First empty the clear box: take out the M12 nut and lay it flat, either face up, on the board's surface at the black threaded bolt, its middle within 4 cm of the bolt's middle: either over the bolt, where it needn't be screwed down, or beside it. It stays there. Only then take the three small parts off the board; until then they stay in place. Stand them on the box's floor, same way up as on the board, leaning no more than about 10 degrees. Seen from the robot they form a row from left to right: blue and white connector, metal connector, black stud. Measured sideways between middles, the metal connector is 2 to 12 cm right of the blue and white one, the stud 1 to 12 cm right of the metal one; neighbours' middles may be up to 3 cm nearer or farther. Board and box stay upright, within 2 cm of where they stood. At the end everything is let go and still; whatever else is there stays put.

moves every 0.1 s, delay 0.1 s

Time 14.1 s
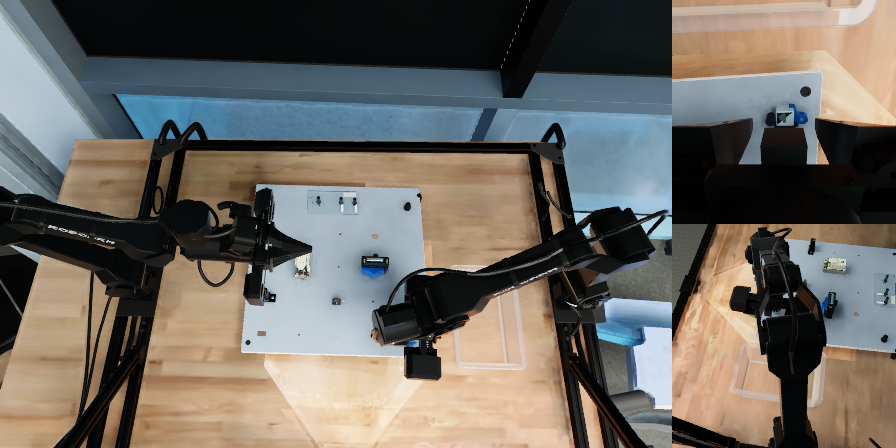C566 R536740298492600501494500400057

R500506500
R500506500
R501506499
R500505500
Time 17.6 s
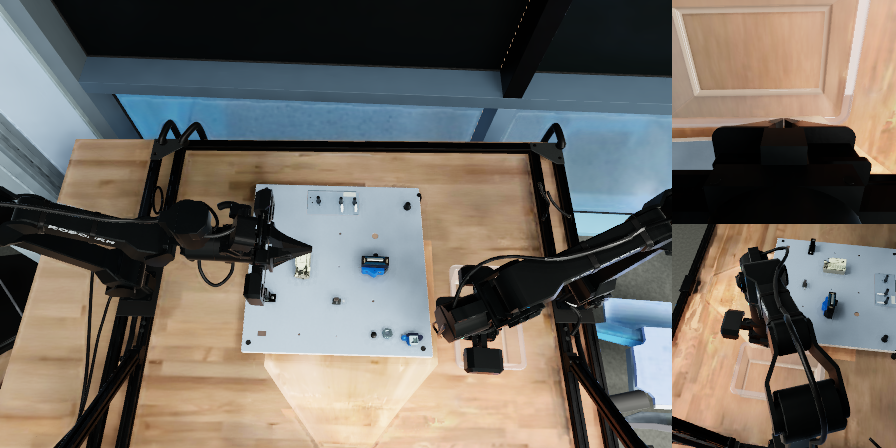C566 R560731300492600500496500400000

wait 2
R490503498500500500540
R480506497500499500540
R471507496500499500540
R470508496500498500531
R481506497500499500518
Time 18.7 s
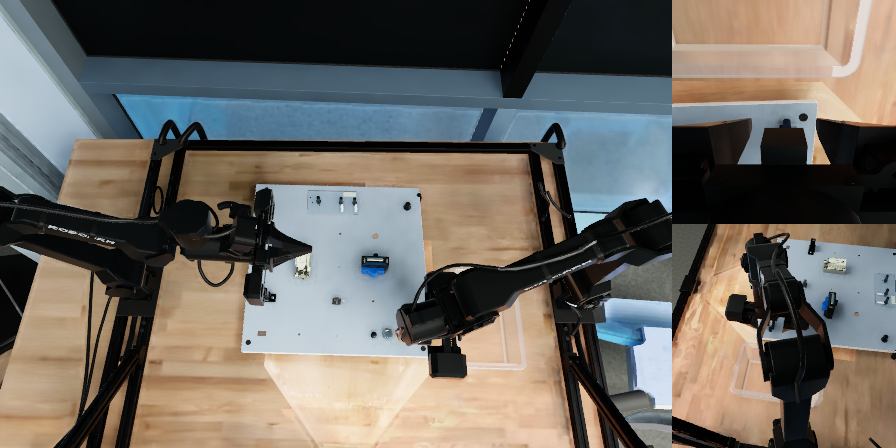C566 R545735299492600500498500400059

R490503498
R491502498500499500500
R492502499
R493502498
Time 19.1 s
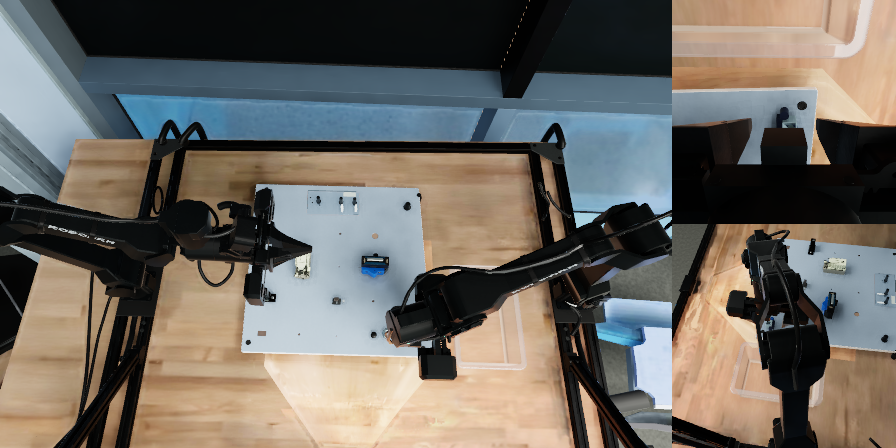C566 R541737298491600500499500400059

R494502499
R493501499
R494501499
R494501499
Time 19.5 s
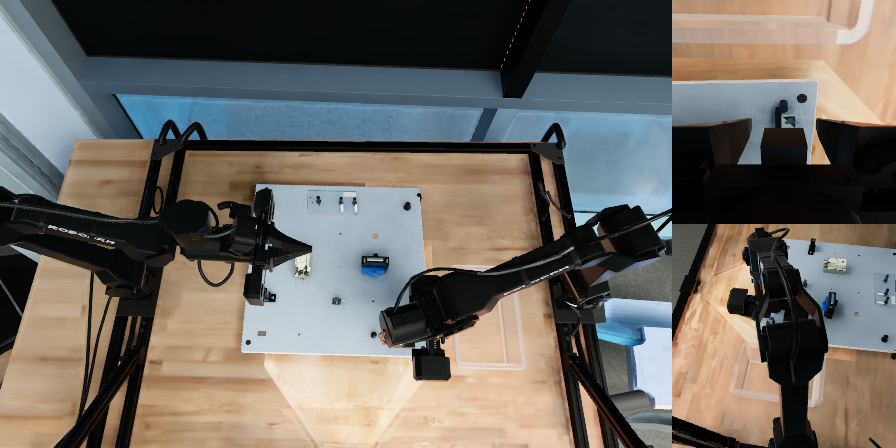C566 R538737298491600500499500400059

R497501499
hold
hold
hold
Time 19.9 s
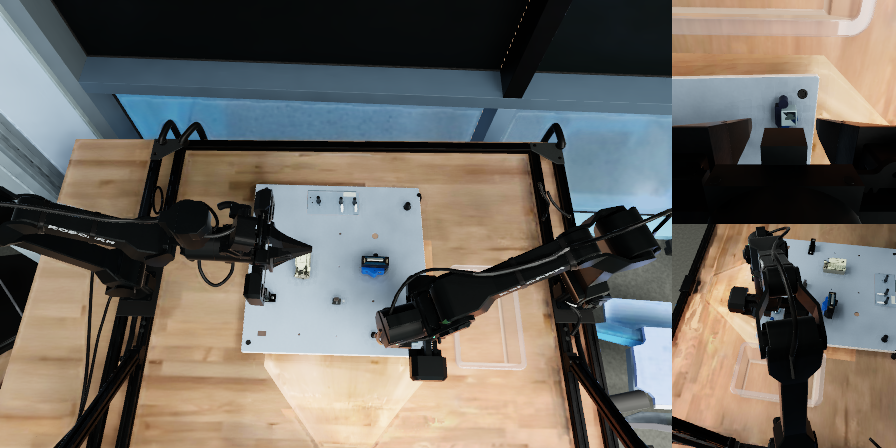C566 R537738298491600500499500400059

hold
R500505500500499500500
R500509499
R500510500
R500508500
R500506500
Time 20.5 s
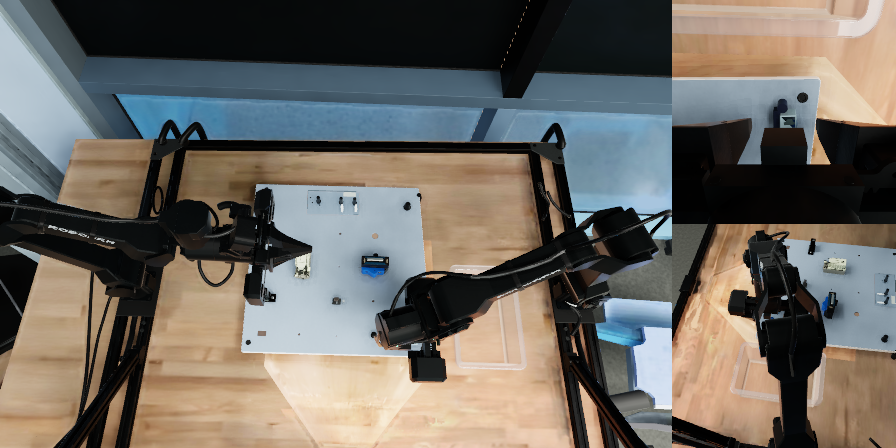C566 R537741298491600500500500400059

R500505500500499499500
R501506500
R500506500
R500505500
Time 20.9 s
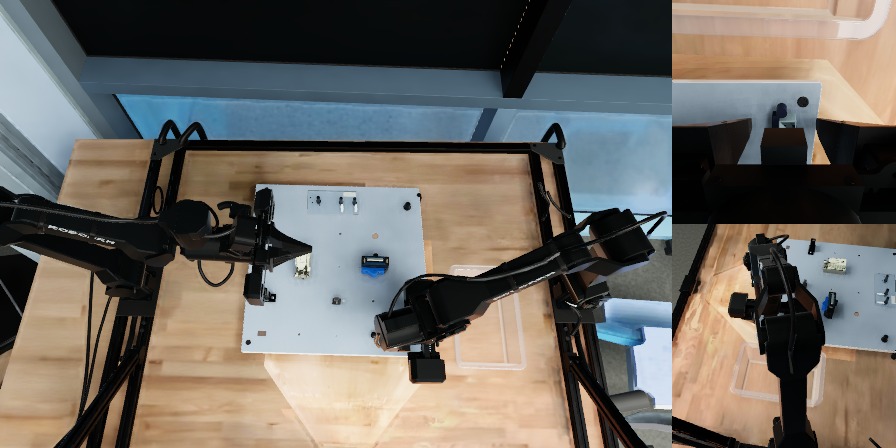C566 R537743297492600500501500400059

R499503500
hold
hold
hold
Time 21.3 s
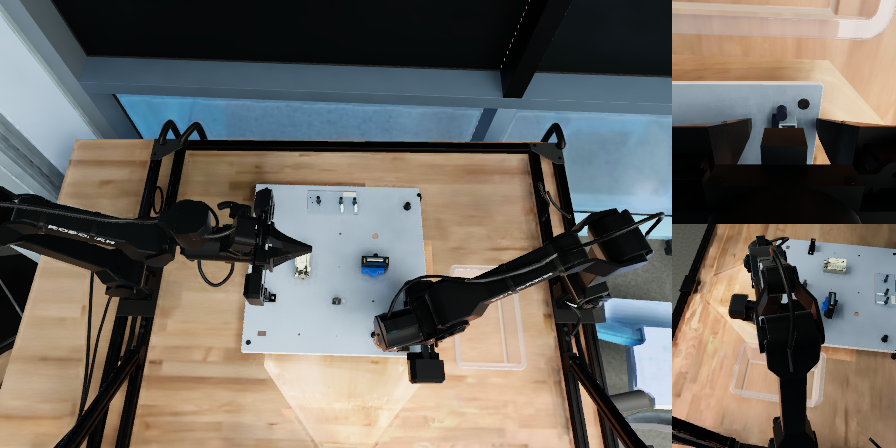C566 R537744297492600500501500400059

R500500500500500500460
R500500500500500500460
R501500501500500500460
R500500501500500500472
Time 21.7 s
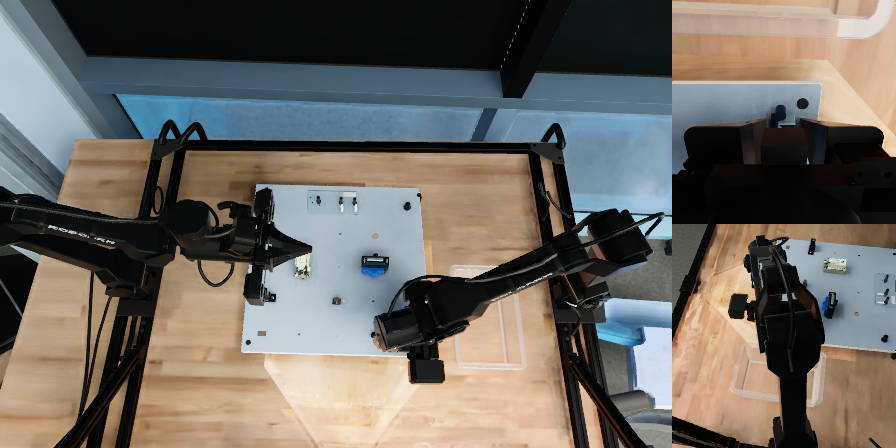C566 R537744297492600500501500400025

R500500501500501500478
R500500500500500500479
R500500500500500500479
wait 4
R500493500
R500487500
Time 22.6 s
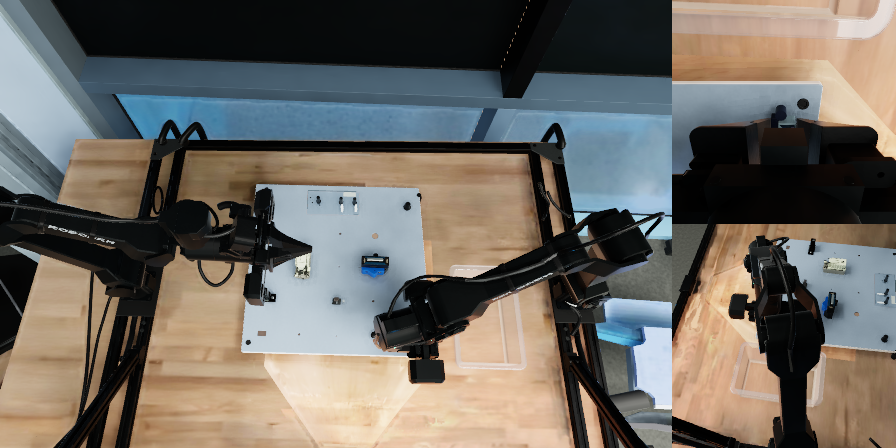C566 R537744297492600500501500400022

R505478501
R510473502
R521479503
R528487504
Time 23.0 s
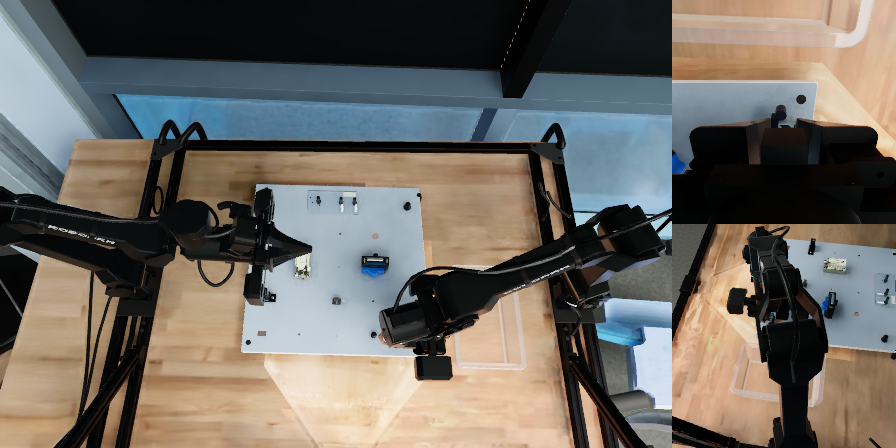C566 R540735298492600500501500400022

R534493505500501500490
R535495505
R535496505
R534496505500501500490
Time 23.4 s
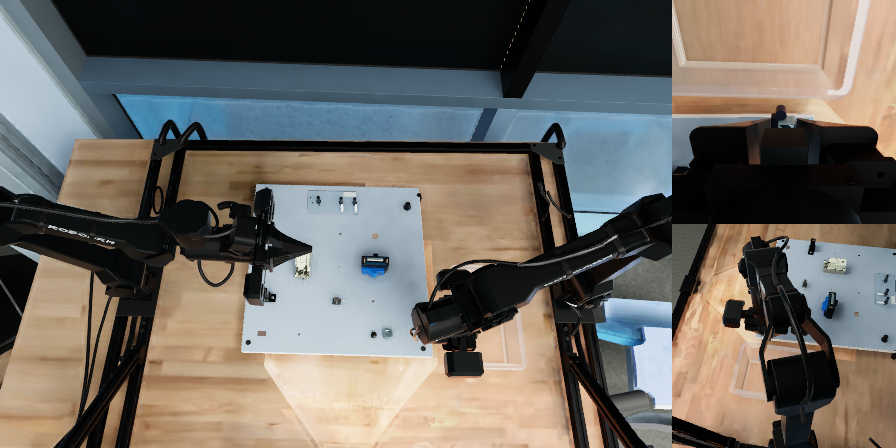C566 R555732299492600500500500400022

R534497504
R535499505500502500490
R531509504
R526518503
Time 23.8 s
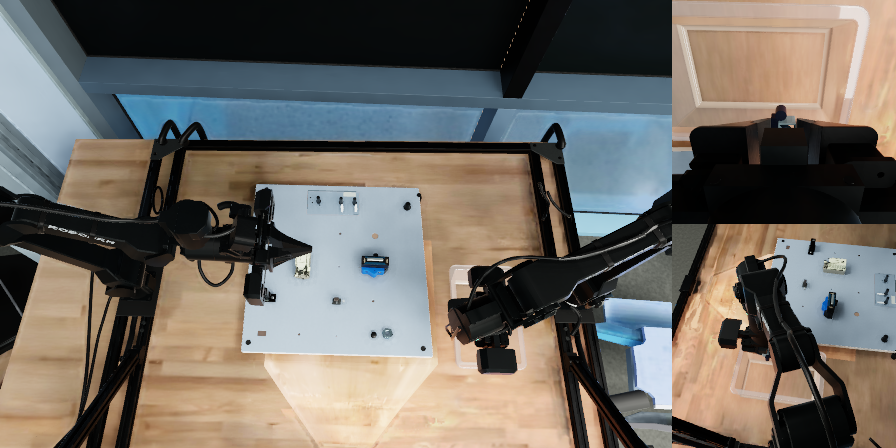C566 R567732300492600500499500400022

R515526502
R507527501
R502521501
R501518501
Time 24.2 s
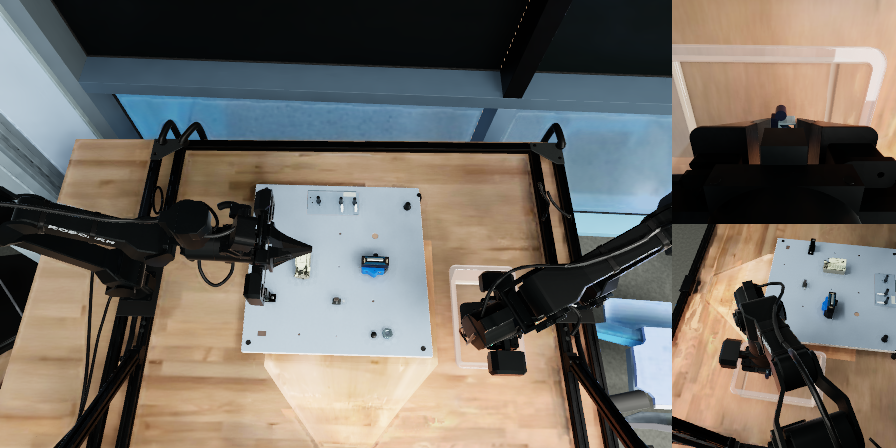C566 R572741300492600500498500400022

R500515500
R500514500
R500511500
R500509501
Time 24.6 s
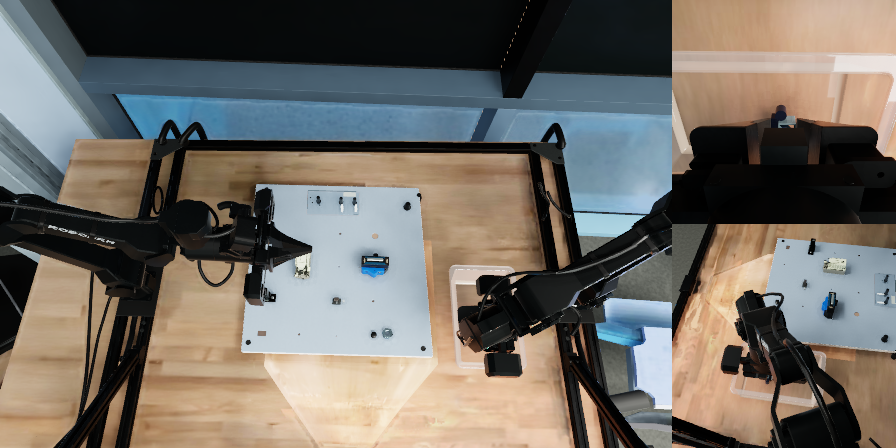C566 R572747300492600500498500400022

R499505500
R500504500
R501505501
R500506501
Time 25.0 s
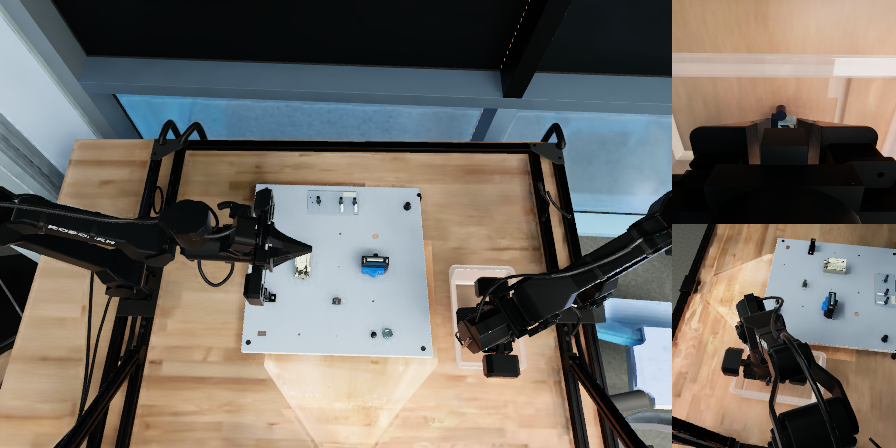C566 R572749300492600500498500400022

R499506500
R500505500
R500503500
hold
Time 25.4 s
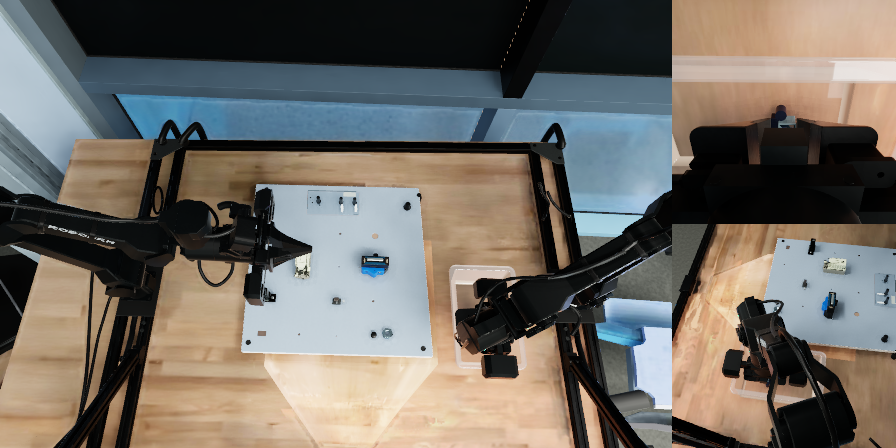C566 R572751300492600500498500400022

hold
hold
R500500500500500500517
R500500500500500500517
R500500500500500500515
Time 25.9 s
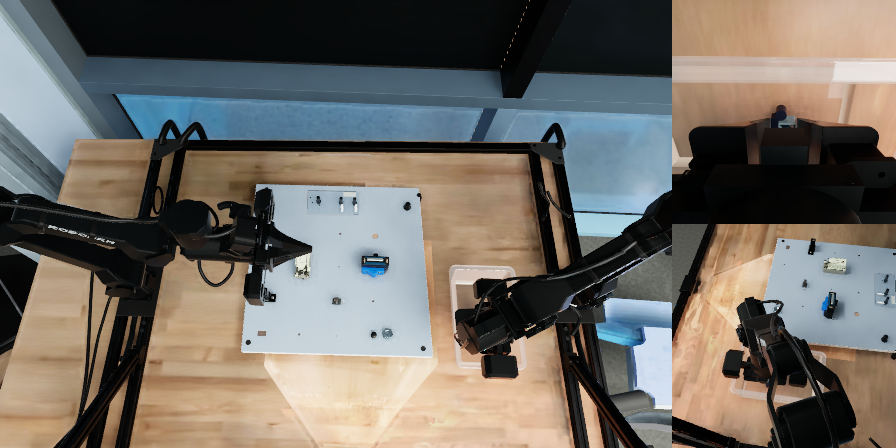C566 R572751300492600500498500400029

hold
hold
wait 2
R500485501
R501470501
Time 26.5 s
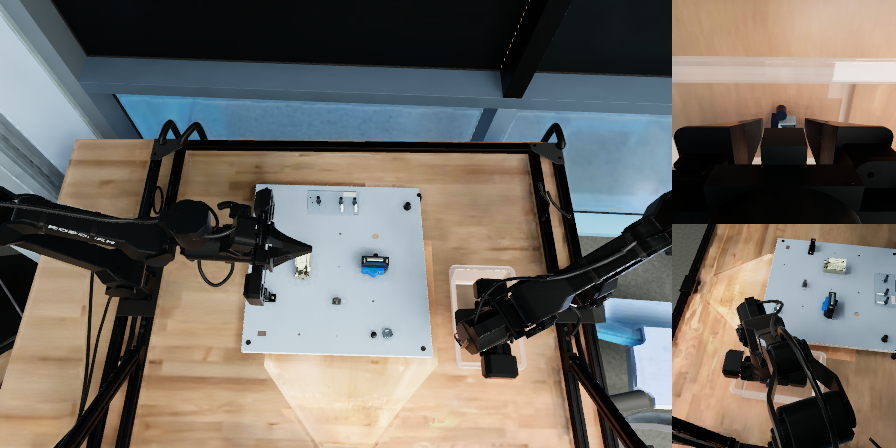C566 R572750300491600500498500400038

R499460500
R499458501
R488464502
R480472504500500502500
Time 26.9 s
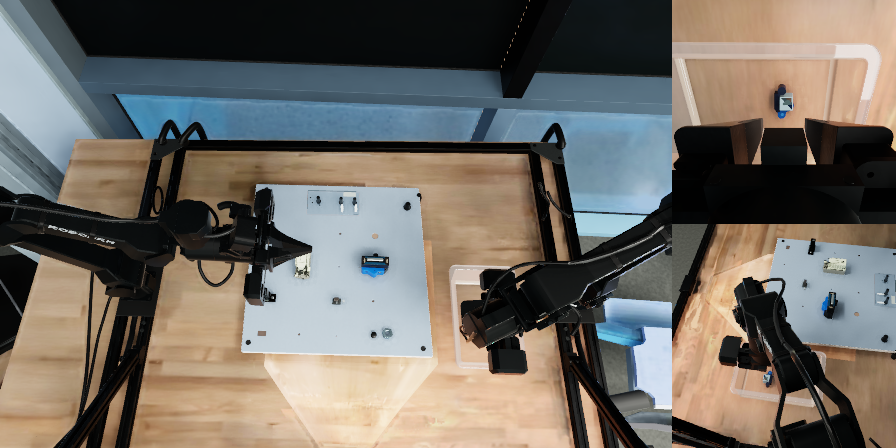C566 R571734301492600500498500400038

R471485505500500504500
R467493506500500506500
R464498507500500506500
R464499507500500505500
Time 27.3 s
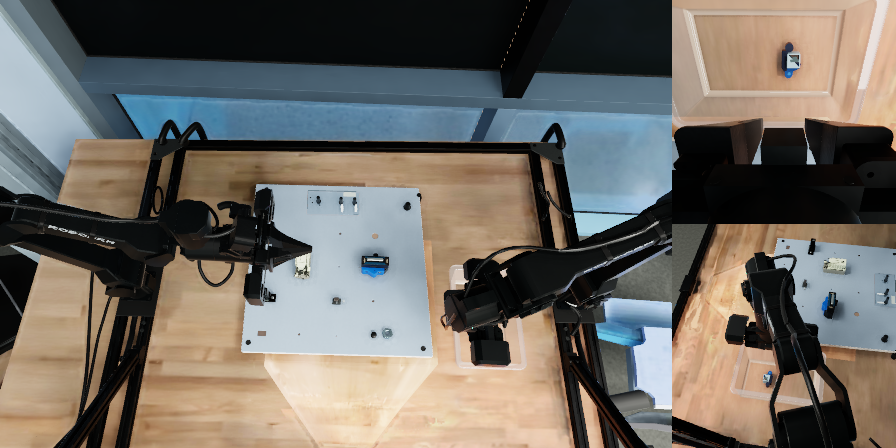C566 R558730304485599500498500400038

R465500506500500505500
R465500506500500505500
R465500506500500505500
R465500507500500504500
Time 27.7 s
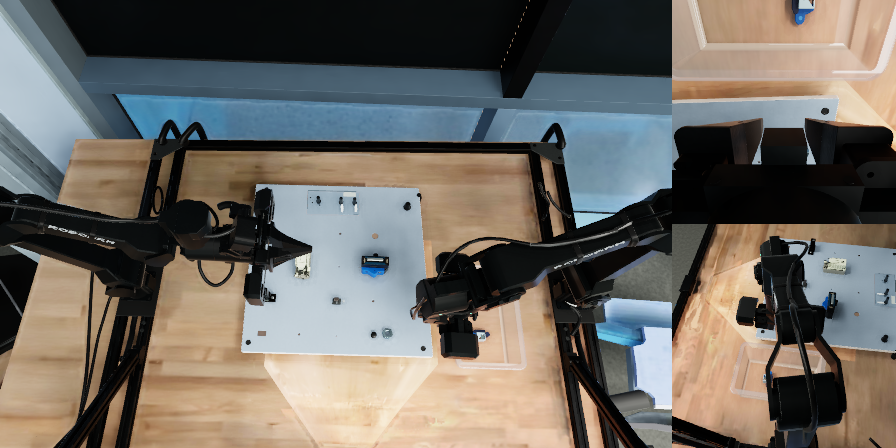C566 R546730307479598501497500400038

R465500507500500505500
R465500506500500505500
R465500506500500505500
R465500506500500505500
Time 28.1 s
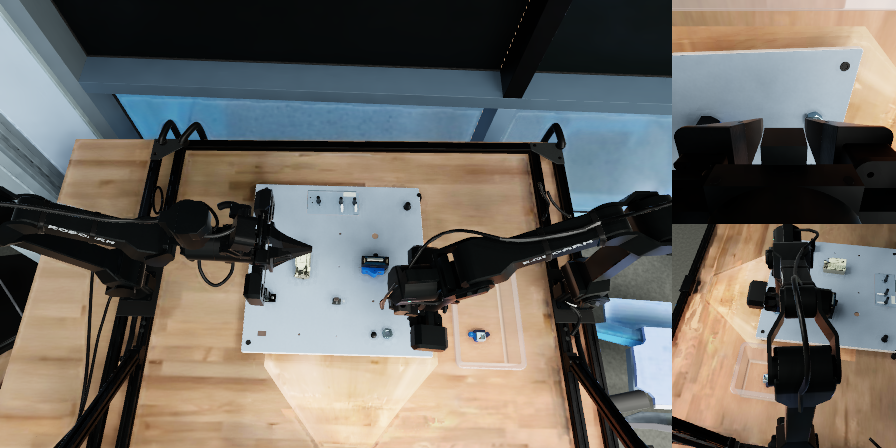C566 R532731310473596501497500400038

R464499507500501505500
R465499506500501505500
R465499506500500505500
R466500506500500504500
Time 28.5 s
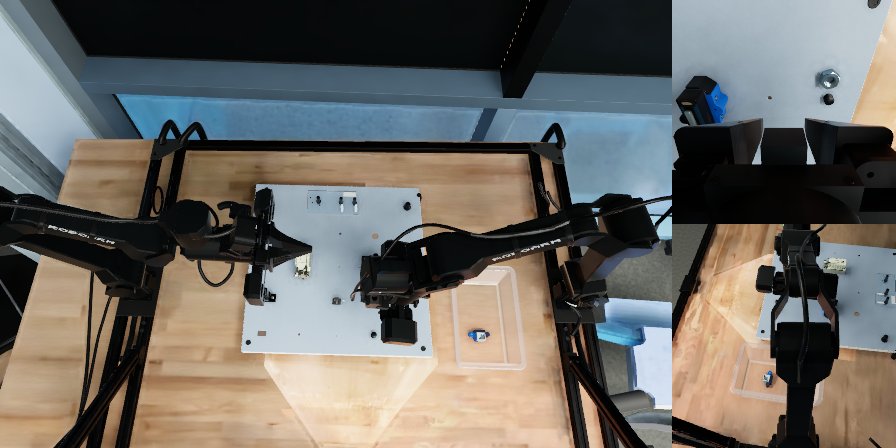C566 R517731314466594502496501400038

R479500504
R482501503500500503500
R480502503500500504500
R480502503500500504500
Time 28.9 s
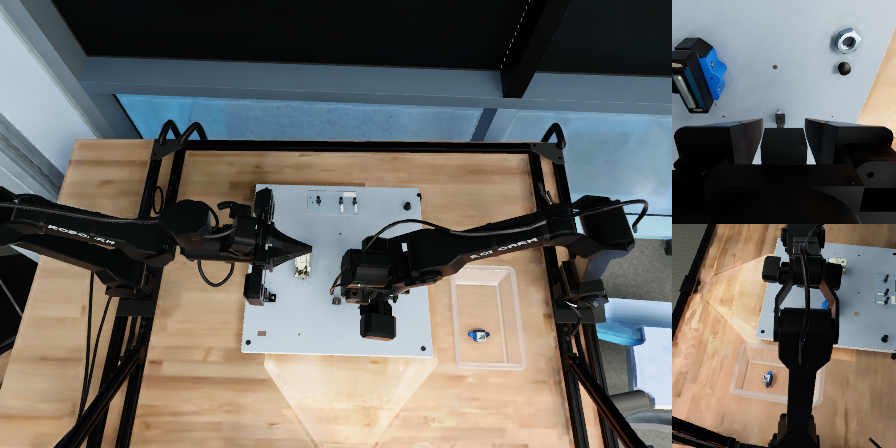C566 R509731315463593502496501400038

R486501502
R490504501
R492505500
R494507500
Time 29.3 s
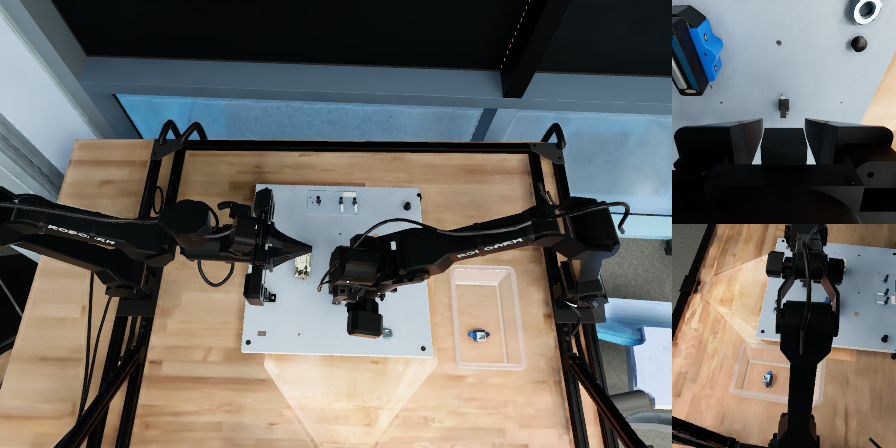C566 R504733317460592503496501400038

R494505500
R495504500
R495504500
R496504500
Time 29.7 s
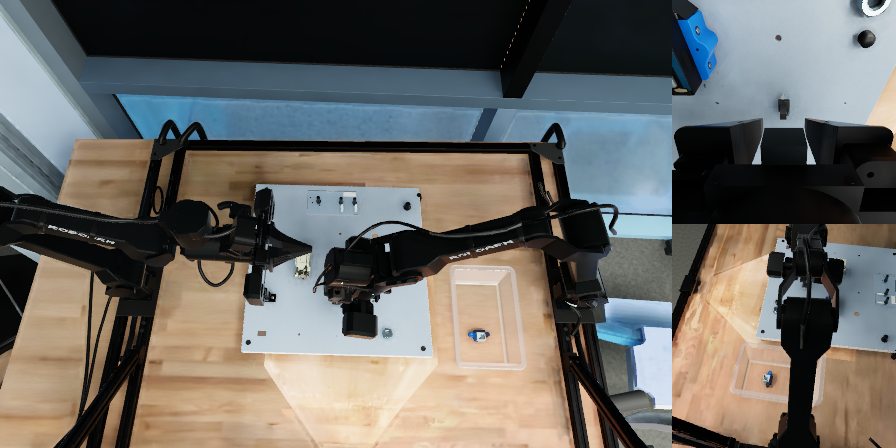C566 R502735317460592503496501400038

R495504501
R497503500
hold
hold
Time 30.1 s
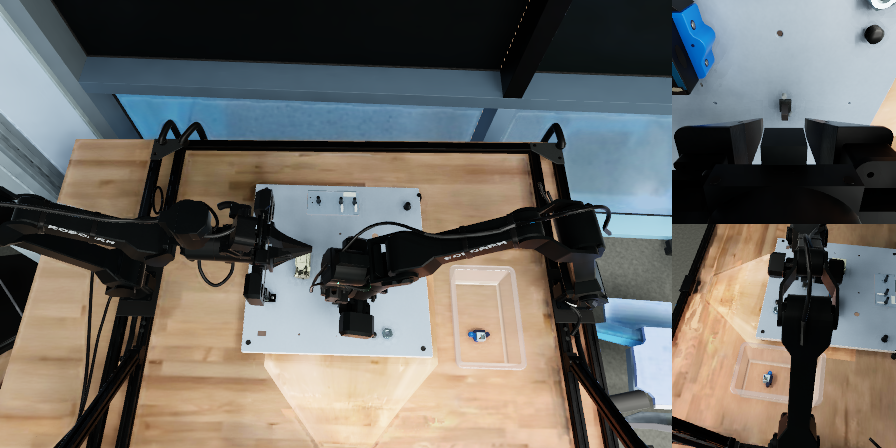C566 R501736317460592503496501400038

hold
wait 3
R498504500500500500488
R497507500500500500488
R496507500500500500492
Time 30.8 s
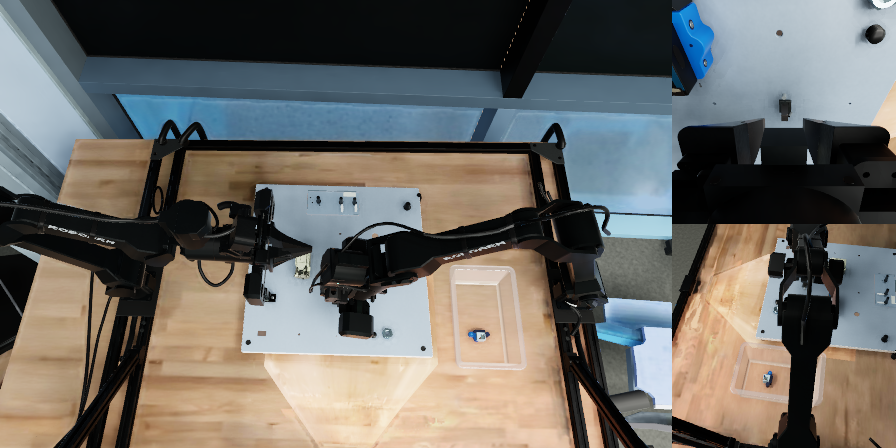C566 R500737317460592502496501400031

R497505500
R498504500
R497503500
R497505500
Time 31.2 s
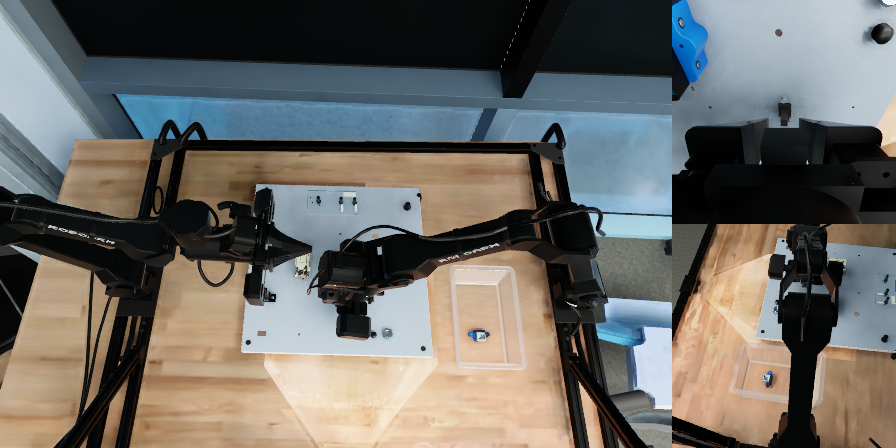C566 R500739317460592502496501400027

R497505500
R498503500
hold
hold
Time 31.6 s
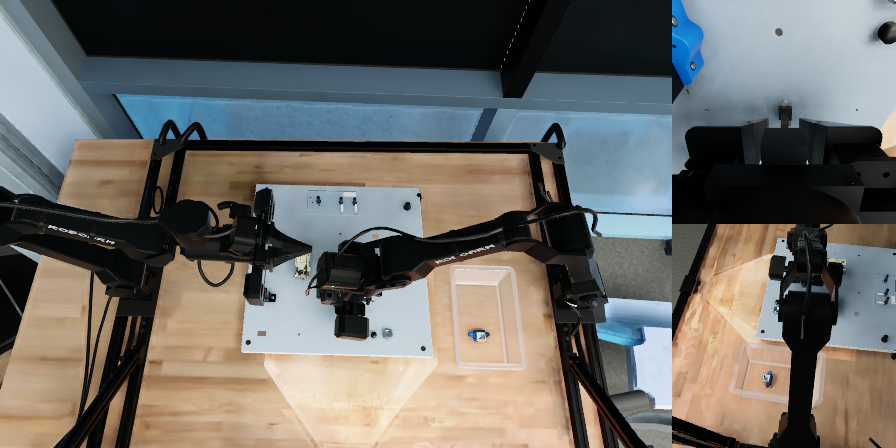C566 R499741317460592503496501400027

hold
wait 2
R500500500500500500473
R500500499500500500473
R500500501500500500485
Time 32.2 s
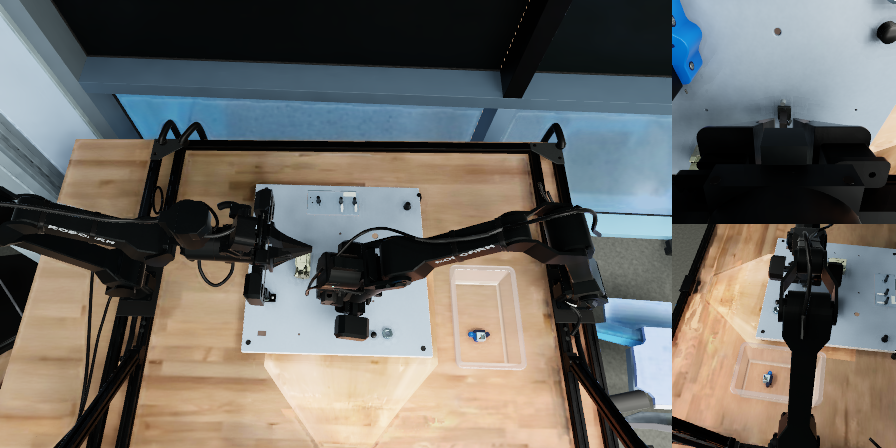C566 R499741317460592502496501400013

R500500501500500500490
R500500502500501500490
R500500501500500500490
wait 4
R500495501
R500490501
R502488501
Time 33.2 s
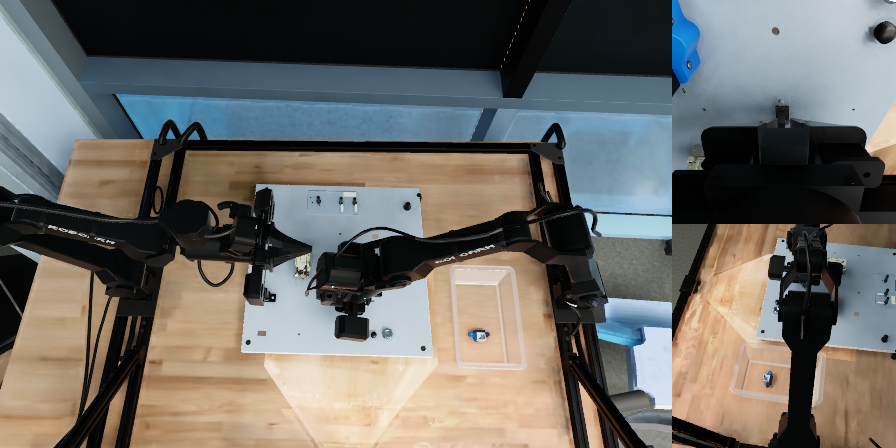C566 R499740317461592501497500400011

R505489501
R514489499
R523486499
R530487499
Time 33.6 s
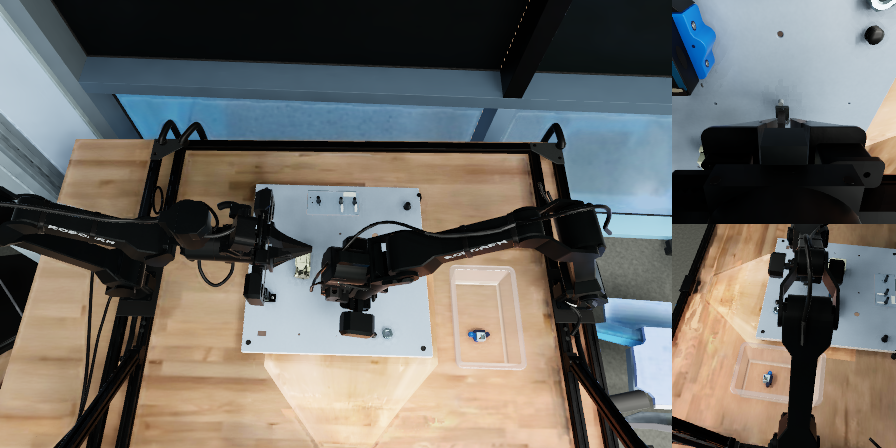C566 R504735317460592502496501400011

R533490498
R535495498
R536499498
R536499498
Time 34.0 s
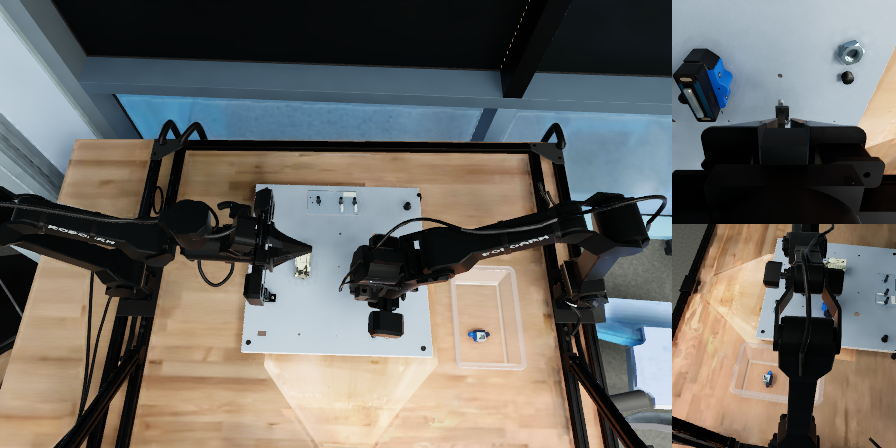C566 R517732316460592502497501400011

R537500498
R536499498
R536500498
R536499498
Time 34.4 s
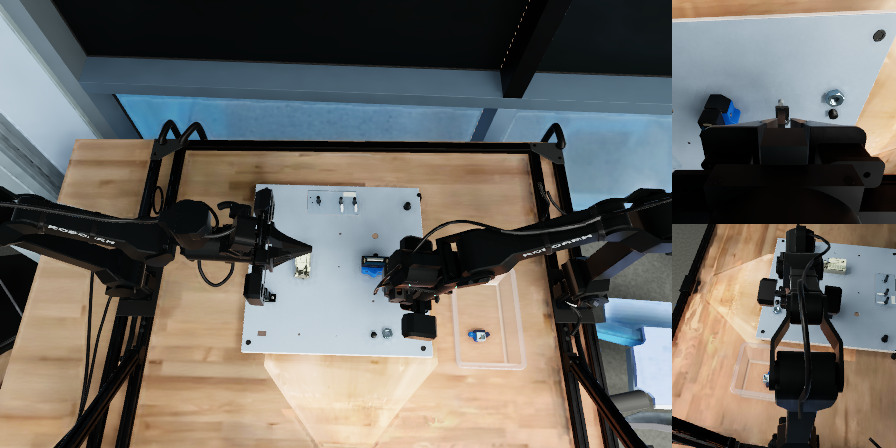C566 R530731315460592502497501400011

R536500498
R536499498
R536499498
R537500498500499499490
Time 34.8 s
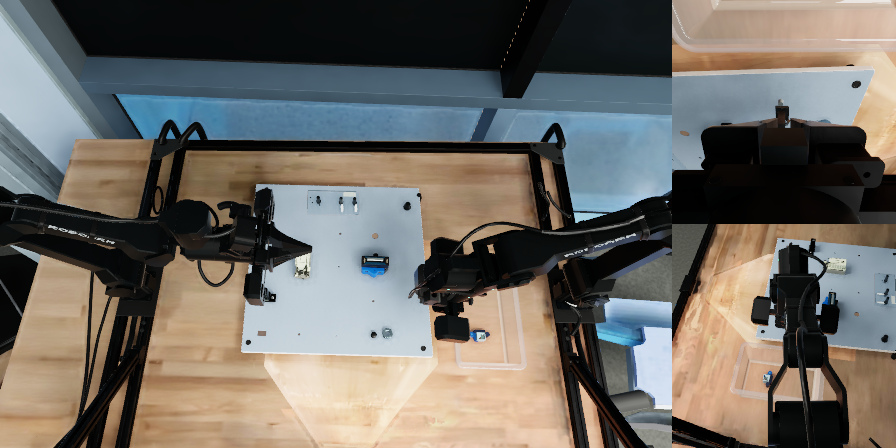C566 R546730314459591502497501400011

R536499498
R536499498
R536500497
R535507498
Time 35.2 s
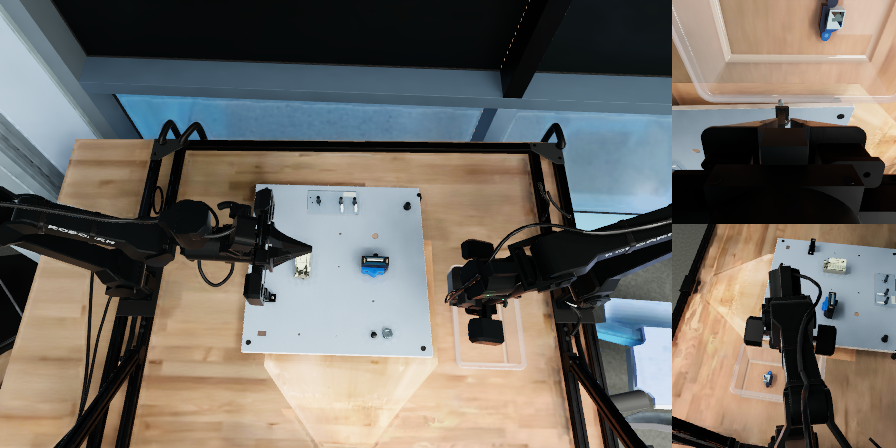C566 R558730312460592502498501400011

R533512499
R523522499
R514526499
R508521499
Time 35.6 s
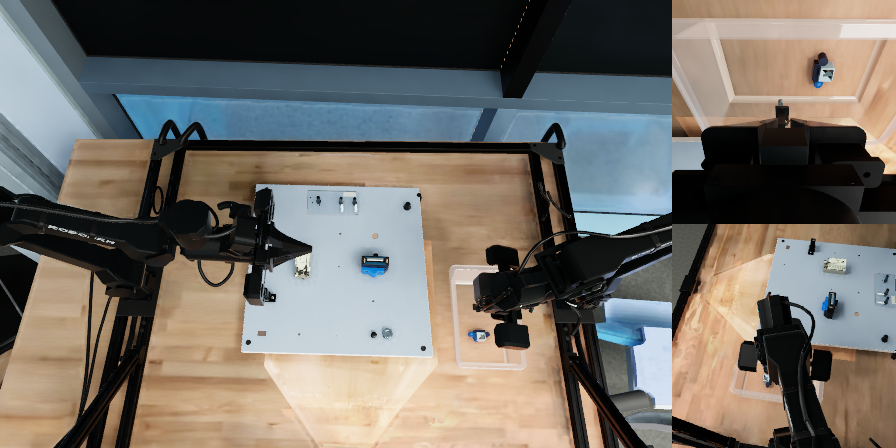C566 R569735312460592502497501400011

R503516499
R500515499
R500515499
R501512499
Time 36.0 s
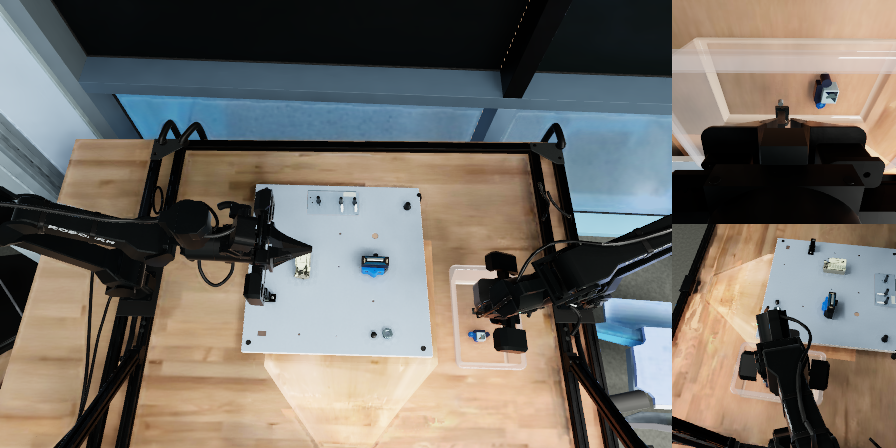C566 R570742311460591502498501400011

R500509500
R500505500
R500505500
R500506500
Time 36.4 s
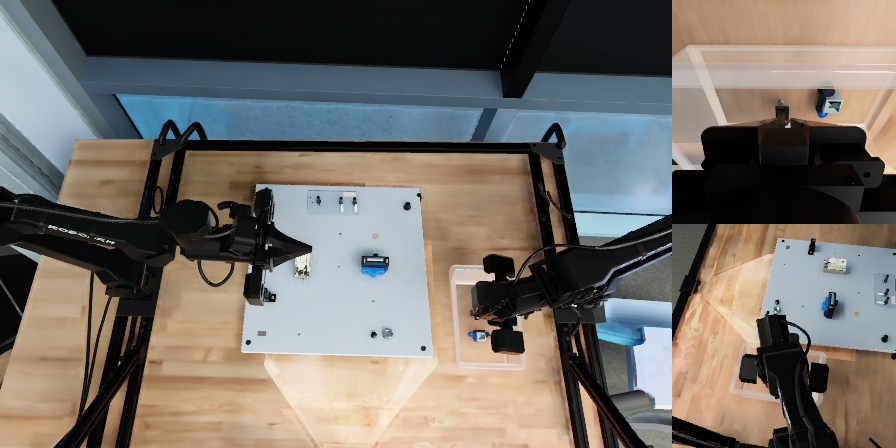C566 R570745311459591502497501400011

R500506499
R501506499
R501506500
R501504500
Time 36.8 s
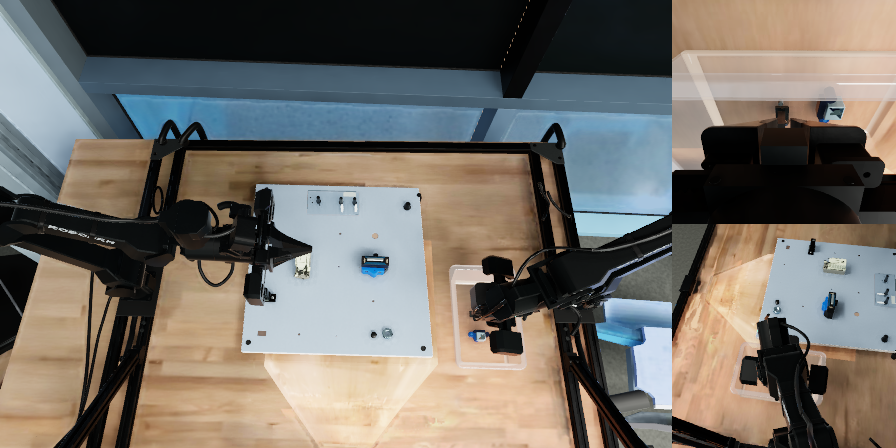C566 R570748311460591502497501400011

hold
hold
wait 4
R500500500499500500514
R500501500499499499510
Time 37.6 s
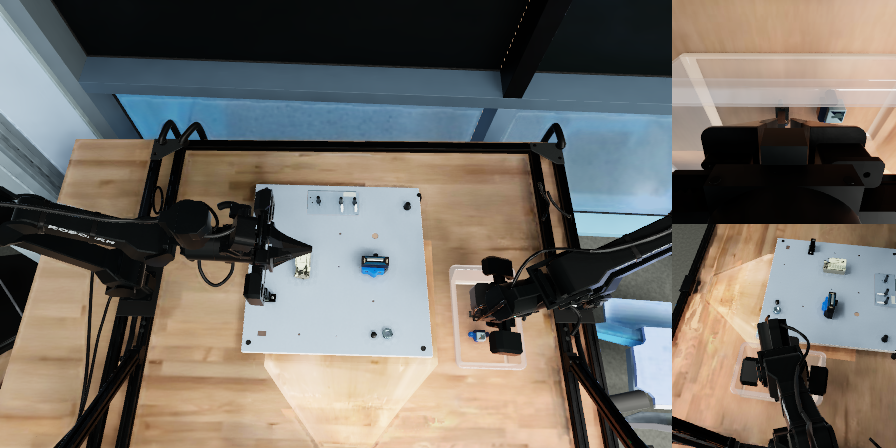C566 R570748311460591502497501400011

R500500500500500500508
hold
hold
hold
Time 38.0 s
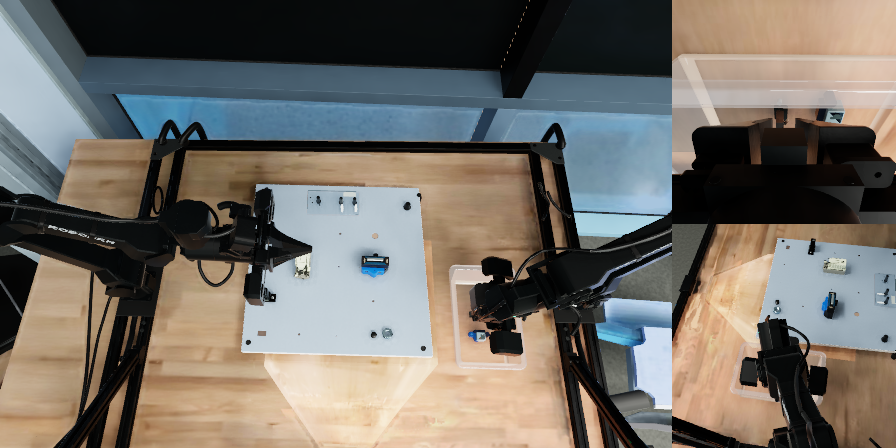C566 R570748311460592501498501400020

R500484501
R500469500
R498461503
R497462507
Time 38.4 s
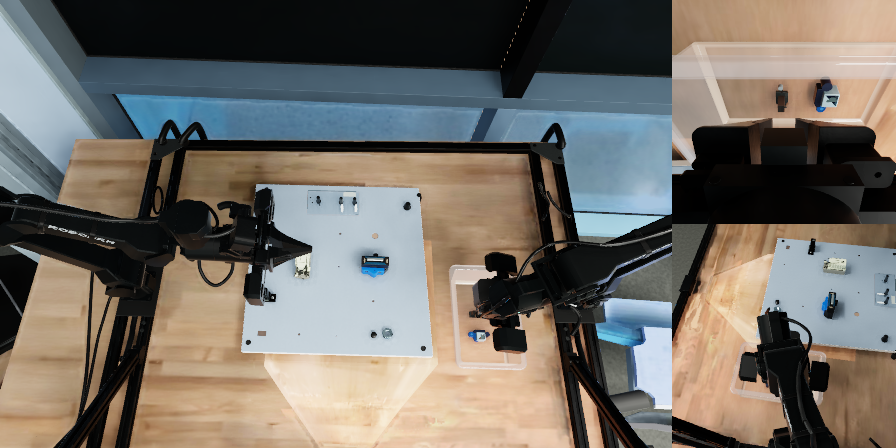C566 R570741311460592502497501400020

R491470516500501498500
R487480524500502495500
R484491529500502495500
R482496530500502495500
